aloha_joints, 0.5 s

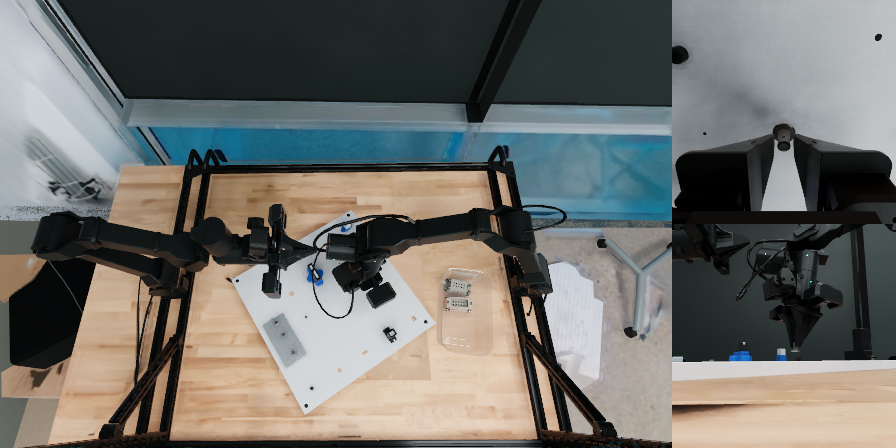R joints -2 120 96 -58 -5 -30, 433 4 68, 15 8 -99, -49 87 0, 14. Camera 478 300 1028, 2 -43 -90, -100 -1 -1
[-0.027, 2.102, 1.673, -1.004, -0.095, -0.532, 0.18]

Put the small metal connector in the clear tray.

[0.012, 1.933, 1.594, -1.090, -0.089, -0.492, 0.00]
